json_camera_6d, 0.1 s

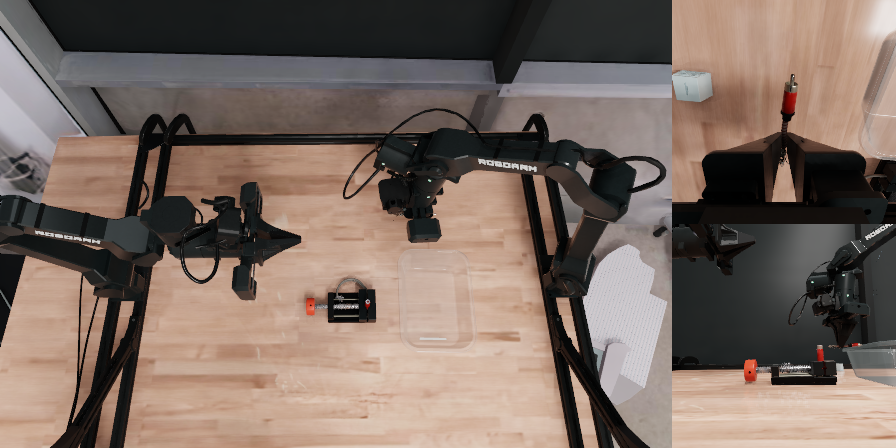R 157 -24 1033, -11 41 90, 9 91 -40, 4. Camera 1012, 0 -41 -91
{"arm": {"position": [0.157, -0.024, 1.033], "rotation": [0.990, -0.032, 0.139, 0.086, 0.911, -0.404], "gripper": 0.004}}

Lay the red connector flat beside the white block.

{"arm": {"position": [0.159, -0.027, 1.037], "rotation": [0.991, -0.024, 0.129, 0.075, 0.910, -0.409], "gripper": 0.000}}
